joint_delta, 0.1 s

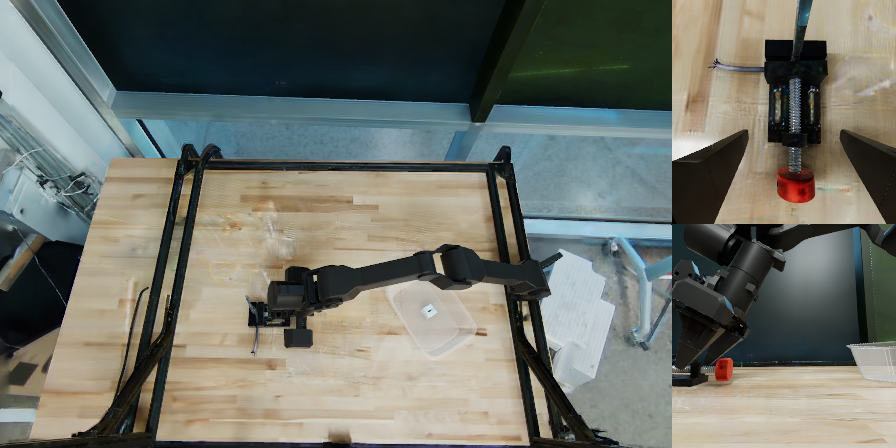R joints 8 145 128 -45 2 4, 594 77 36, 46 2 -89, 6 -100 0, 85. Camera 475 302 1038, 0 -42 -91, -100 -2 0

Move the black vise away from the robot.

R501473472501501501501
